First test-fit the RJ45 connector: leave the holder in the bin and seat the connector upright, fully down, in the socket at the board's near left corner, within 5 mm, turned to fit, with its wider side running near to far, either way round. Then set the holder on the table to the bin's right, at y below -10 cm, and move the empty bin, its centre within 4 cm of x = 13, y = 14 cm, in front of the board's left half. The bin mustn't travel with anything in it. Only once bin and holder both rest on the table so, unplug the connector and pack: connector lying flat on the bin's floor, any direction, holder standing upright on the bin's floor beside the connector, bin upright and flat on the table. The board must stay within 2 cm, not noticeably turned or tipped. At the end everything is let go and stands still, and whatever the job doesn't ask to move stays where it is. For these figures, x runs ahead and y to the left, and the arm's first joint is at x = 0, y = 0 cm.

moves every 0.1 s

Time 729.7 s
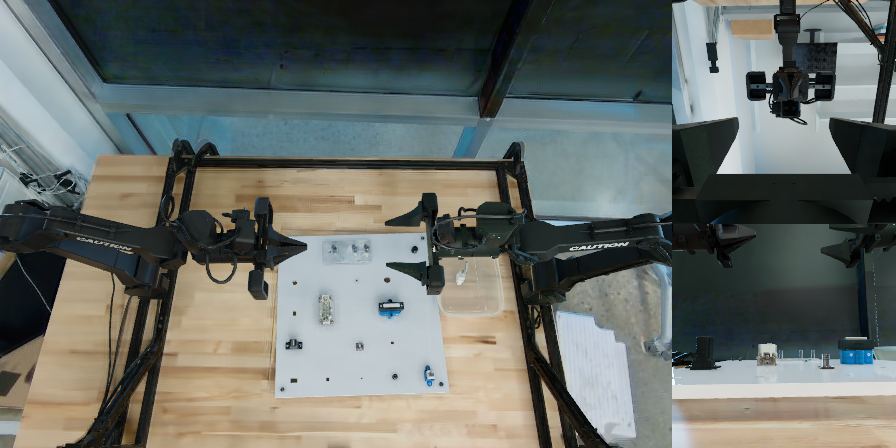C565 R522692329401512502498499400080

R508507501499501493460
R516515502499501486460
R521520502499501481464
R522521503498502480483
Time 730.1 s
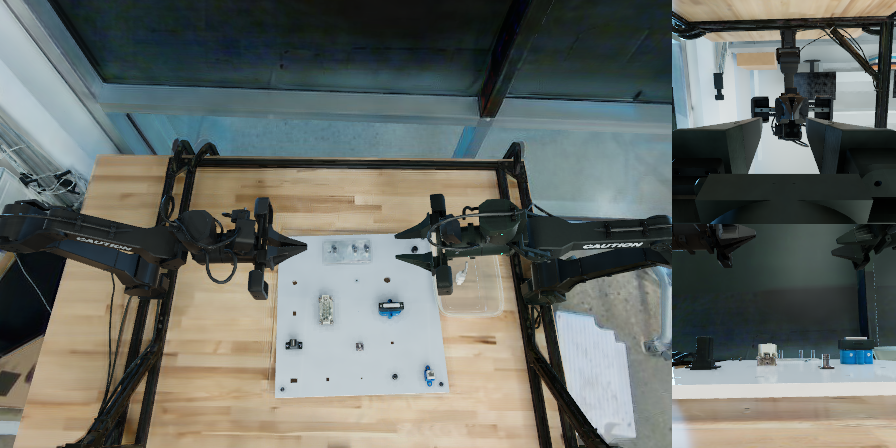C565 R528697329405531502497498400035

R523520503498502480494
R524521502498502480500
R524522502498502480500
R524521502499502480500
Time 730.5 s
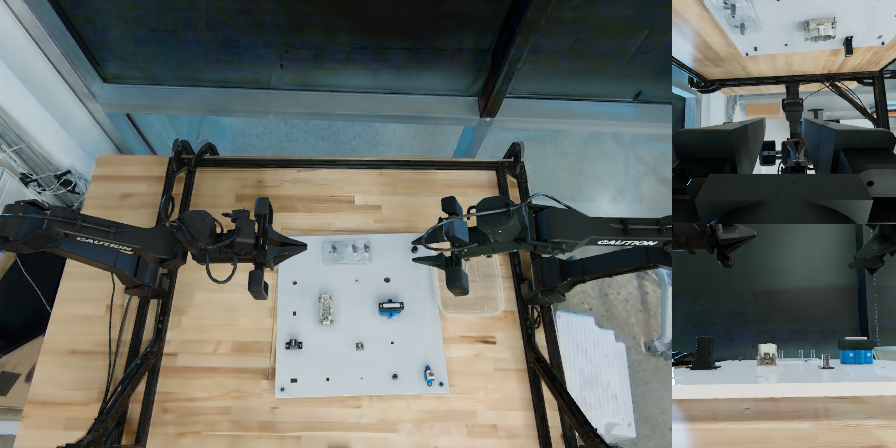C565 R538705329417556503494496400032

R524521503499502480500
R524521503498502480500
R524521502498502480500
R524521502498502480500
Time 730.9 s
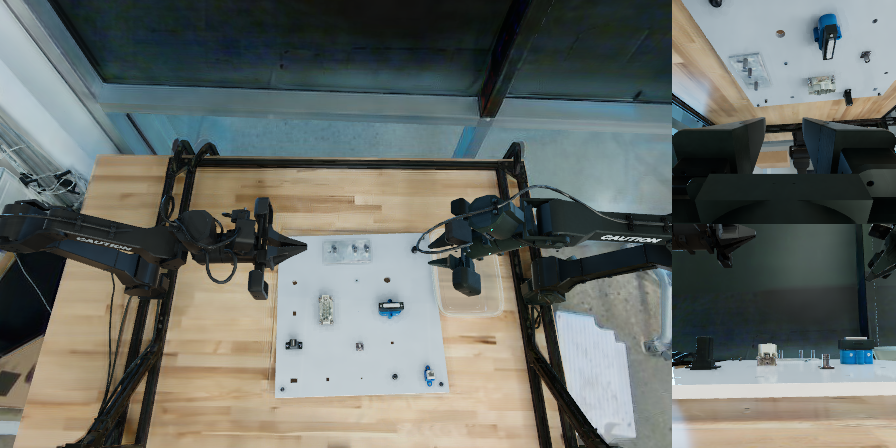C565 R548713330435576504490496401032

R524521502498502479500
R524521503498502479500
R524520503498502480500
R524520502498501480500
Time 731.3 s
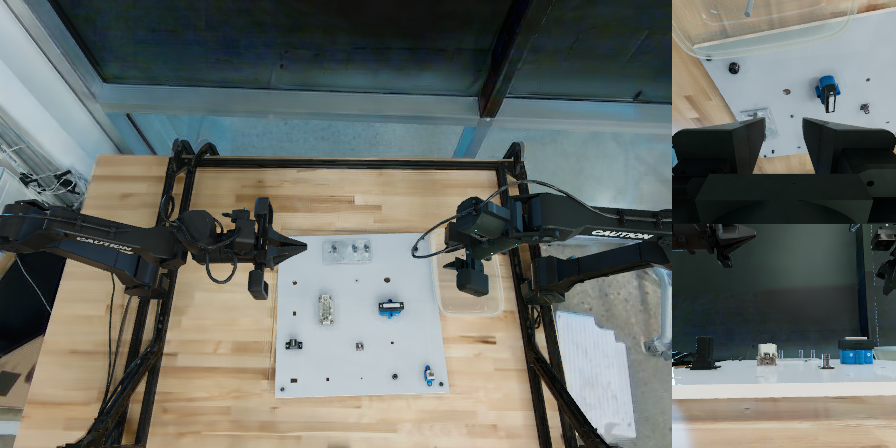C565 R558721331459591502486496401032

R525521502499501480500
R523520502499502481500
R515512502499502488500
R512510501499501489500
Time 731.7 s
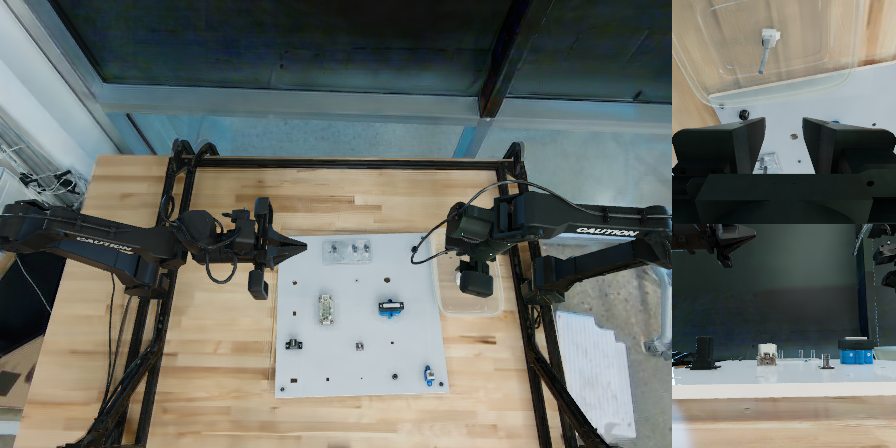C565 R566726332480598501484498401032

R513510501499501489500
R513511501499501489500
R511509501499501491500
R509508501500501493500
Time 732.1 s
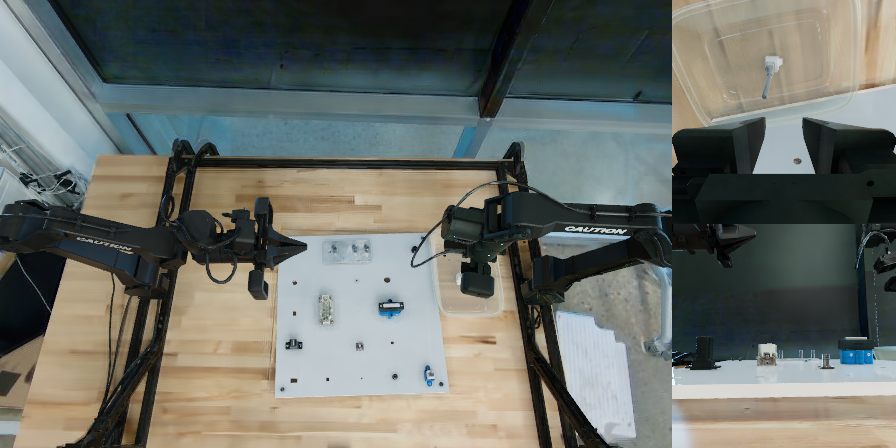C565 R571730332493600500483499402032

R507507501500501494500
R506505501500500495500
R506505501499500495500
R506505500499501495500
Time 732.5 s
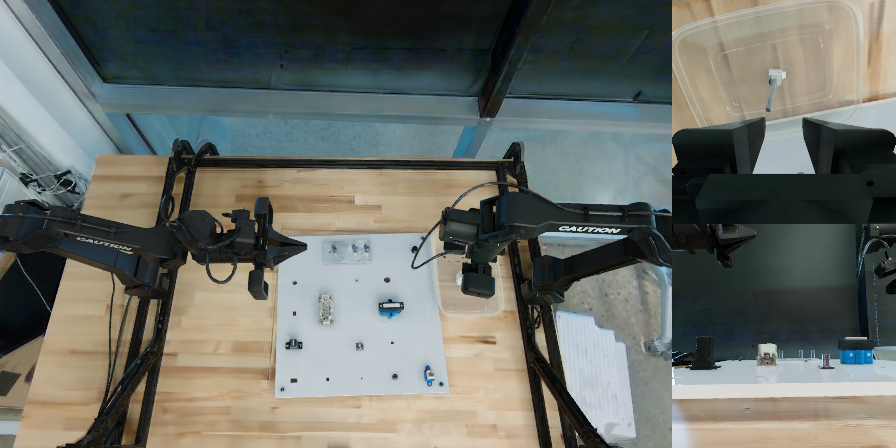C565 R573731332499600500482500402032

R506505500499501495500
R504504500500500497500
R502502500
hold
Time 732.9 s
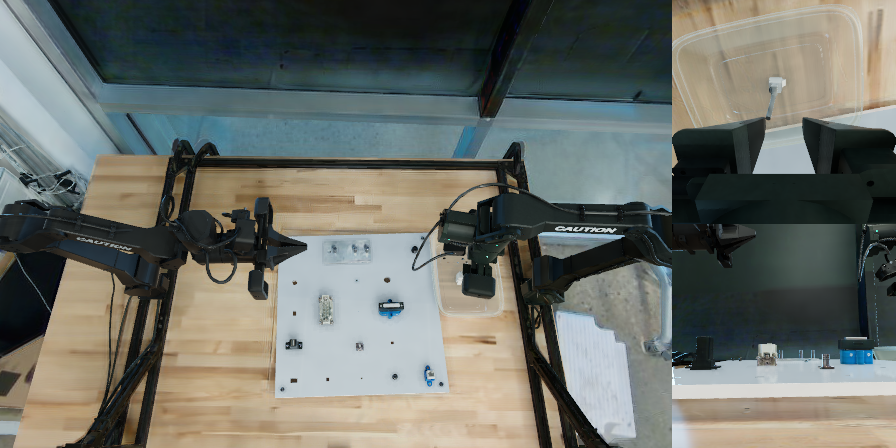C565 R574732332503600499482500402032

hold
hold
R503511503
R505520505
R505527506
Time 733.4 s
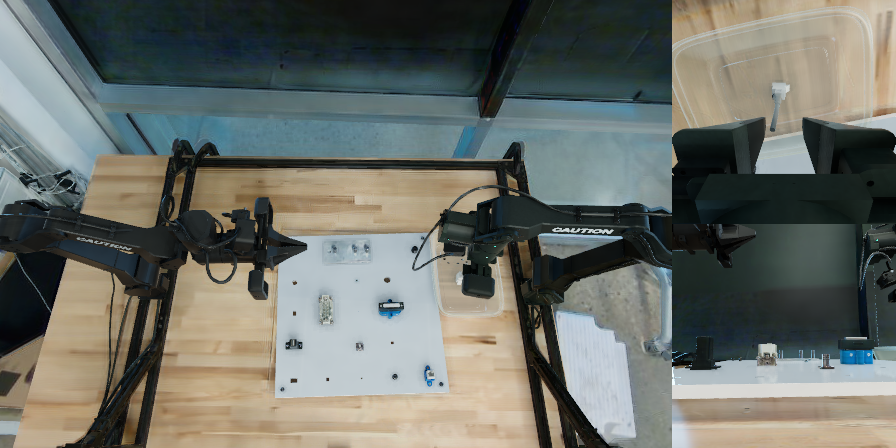C565 R576737333503600499482500402032

R503526504500499499500
R502522503
R502518502
R501515501
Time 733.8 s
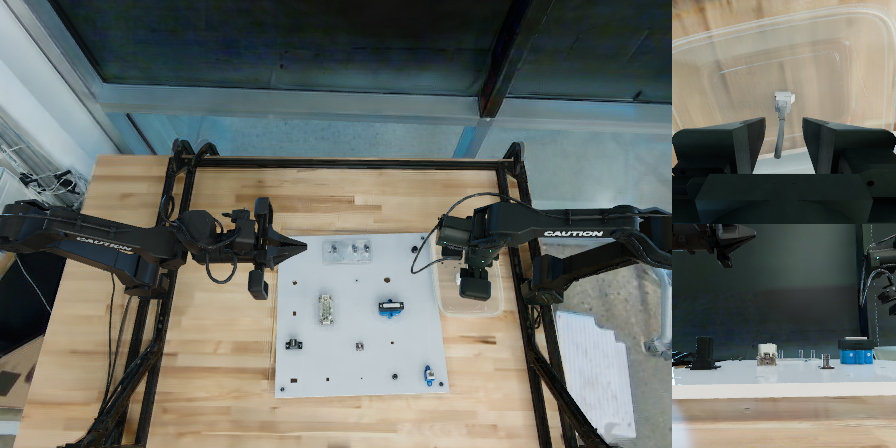C565 R577746334503600499483500402032

R500514500
R500511500
R500509501
R501505501
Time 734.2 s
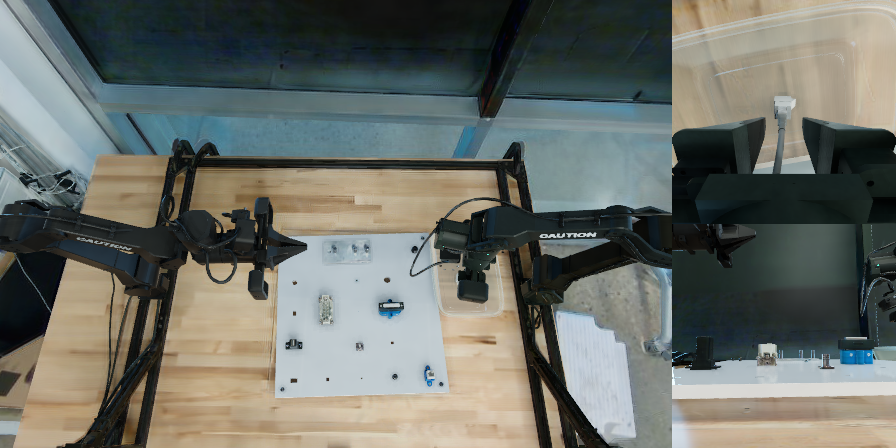C565 R577749334503600499483500401032

R501505500
R500505500
R500506500
R500506500
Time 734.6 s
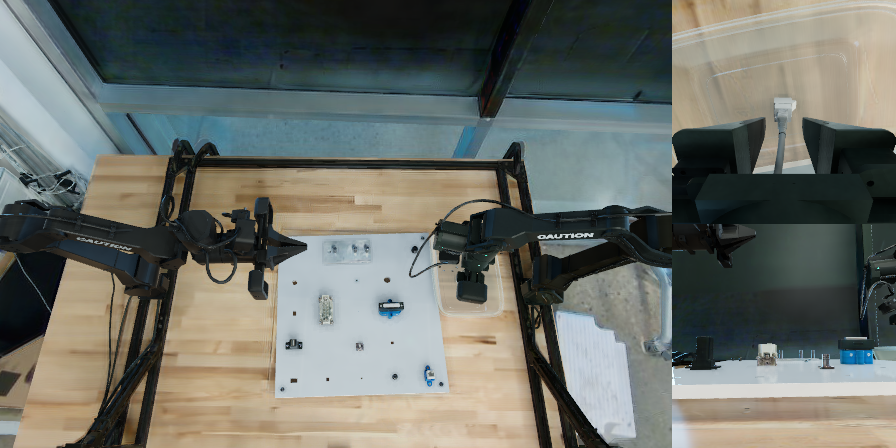C565 R577751334503600499483500401032

R501506500
R500503501500500500467
R501501501500500500467
R501500500500500500480
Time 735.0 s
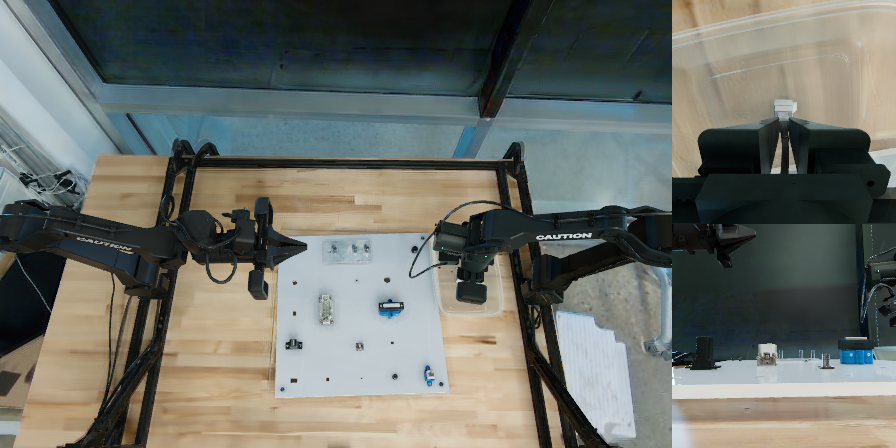C565 R577753334503600499483500401008

R500500500500500500492
R500501500500500500492
R500500500500500500492
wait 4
R501491500
R501482500
R498468494
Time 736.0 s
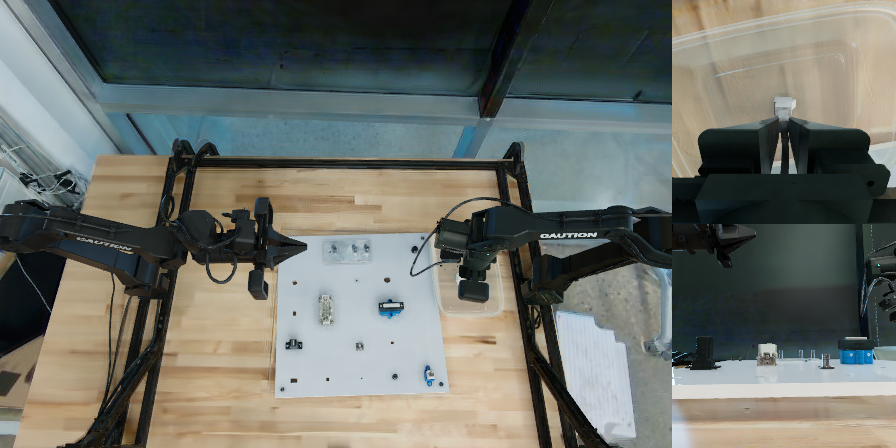C565 R577748334503600499483500401008

R495460488501499500492
R491472478501498500492
R488489470502497501492
R484498466502497501492
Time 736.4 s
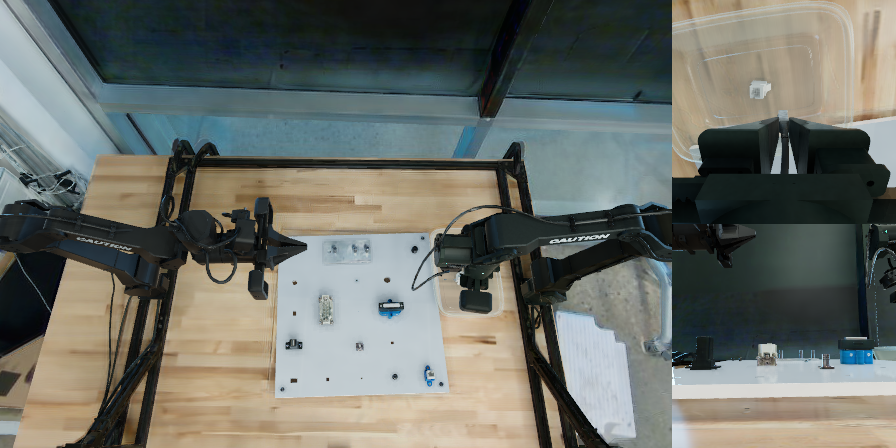C565 R573739324503600501487502401008

R489498478502498501492
R490499478502498501492
R488499472502497501492
R485499466502496501492
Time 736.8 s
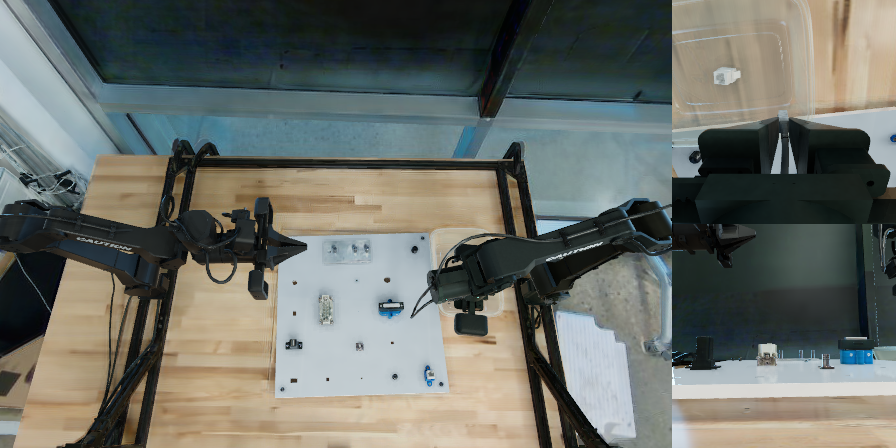C565 R568738314502600505490505401008

R489499478
R489500477501498500492
R487500472502497500492
R485499465502497501492
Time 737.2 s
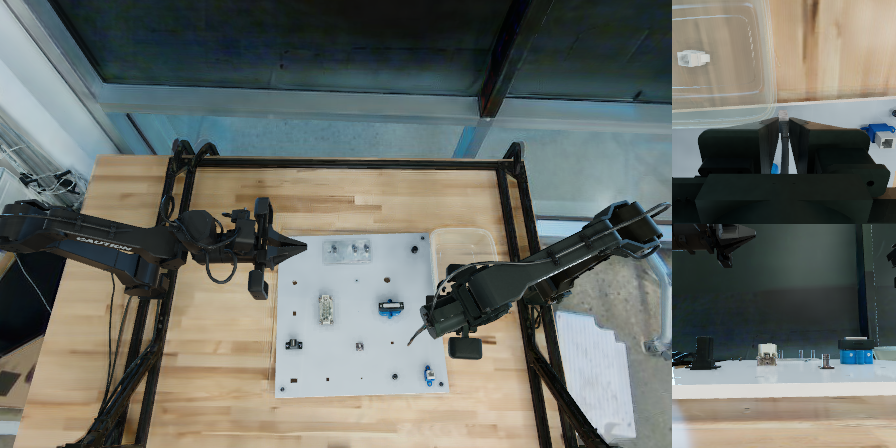C565 R563738303501600507495507400008

R490499477
R490500477501498501492
R487500472502497501492
R485499466502496501492
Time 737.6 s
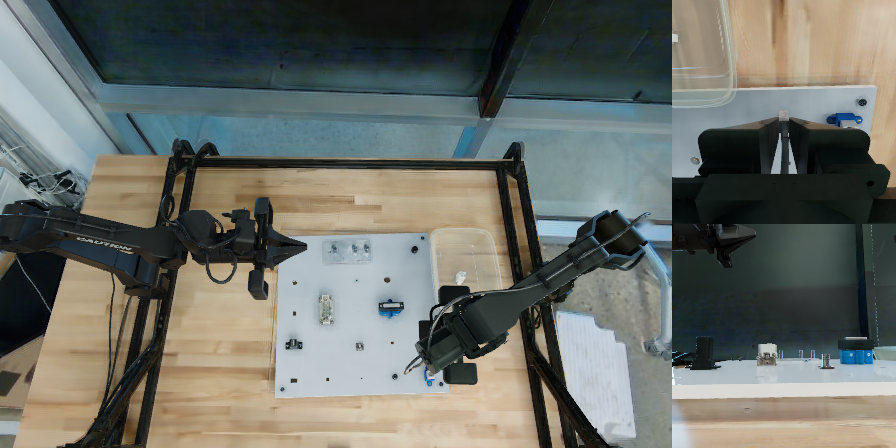C565 R558739292500600510499510400008

R490499477
R491500480501498500492
R491500480502498500492
R491500479502497501492
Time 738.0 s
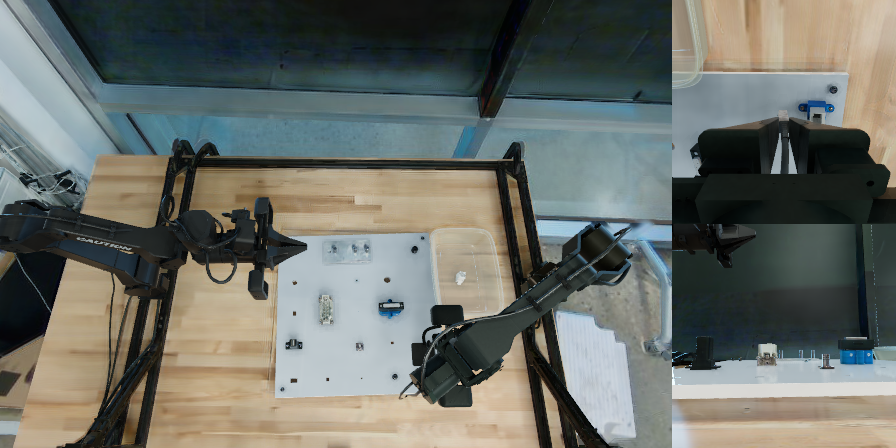C565 R554739284499599512502512401008

R492500484
R494500487
R496500491
R497502494501499501492
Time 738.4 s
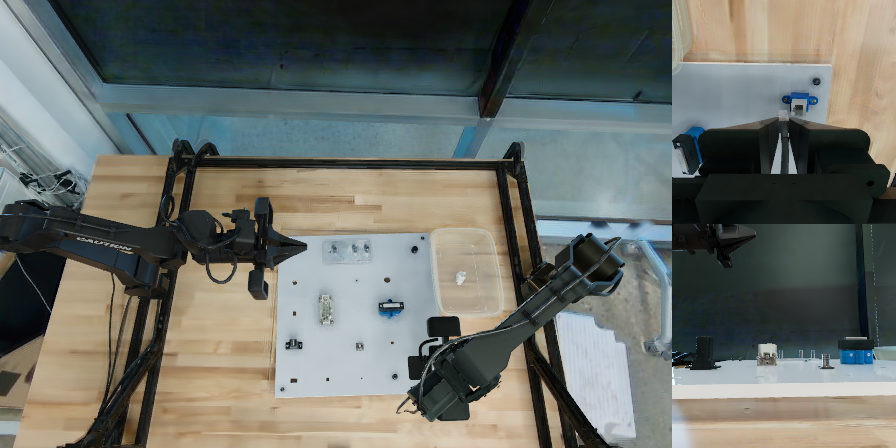C565 R552739279498599513503513401008

R497504495
R497505496502500501492
R497504496
R497504496502500501492
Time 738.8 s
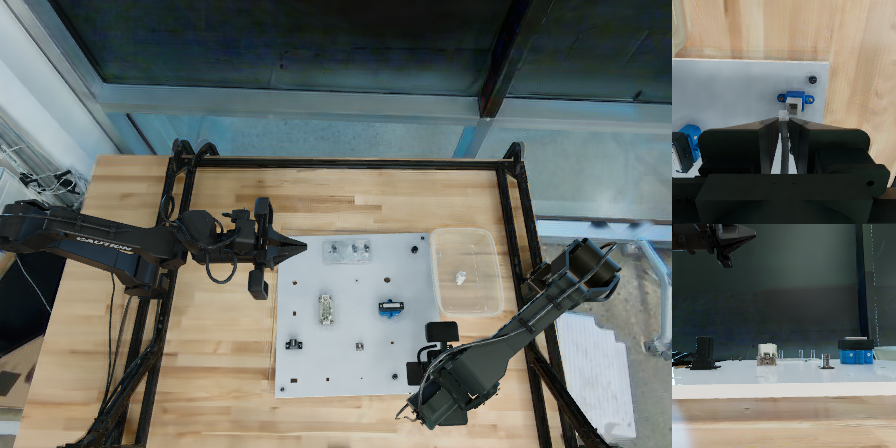C565 R551741278497599515503515401008

R497504496
R498504497
R499501498
hold
